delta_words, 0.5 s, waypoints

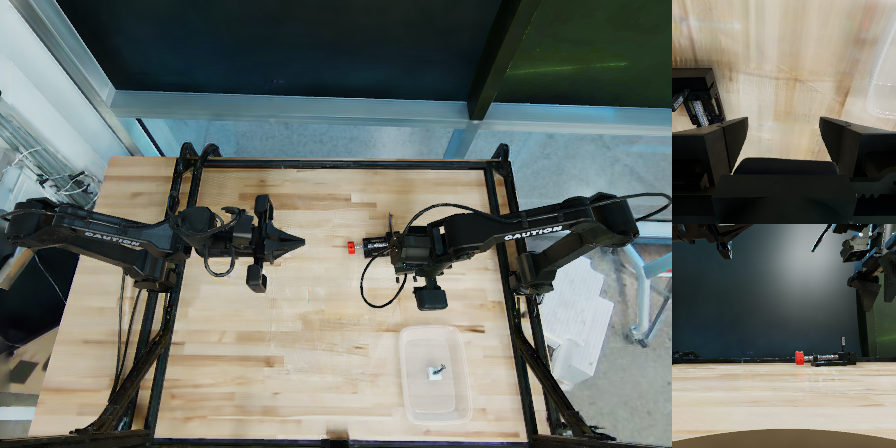R 182 903 286, -19 98 -1, 7 0 -100, 64. Camera 1031, 0 91 42, 100 0 0

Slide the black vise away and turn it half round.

R left 36 down 6 away 115 ccw 2 tipright 14 open 15
